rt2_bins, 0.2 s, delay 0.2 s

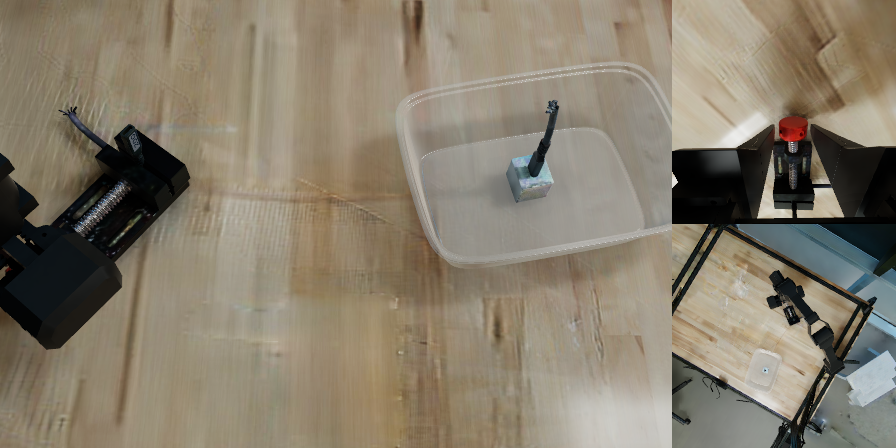R 386 -177 33, 2 3 -100, -63 -78 -3, 42. Camera 615 33 552, -46 1 -89, 0 100 2

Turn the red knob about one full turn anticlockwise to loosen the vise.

0 129 128 128 104 145 128 129
